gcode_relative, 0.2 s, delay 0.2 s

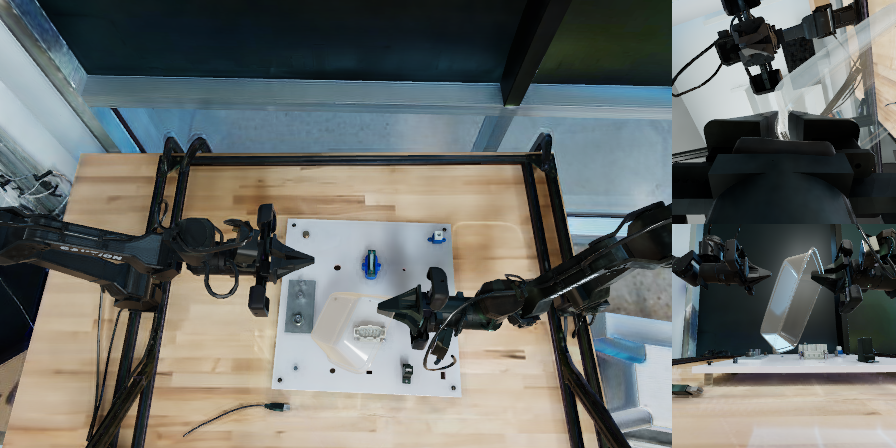R 412 64 234, 100 -4 7, 8 27 -96, 8. Camera 482 281 1044, 1 -42 -91, -100 0 -2

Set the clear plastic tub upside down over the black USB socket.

G91 G1 X1.7 Y-4.2 Z-3.4 A0.9 B-0.6 C1.0 S0.0
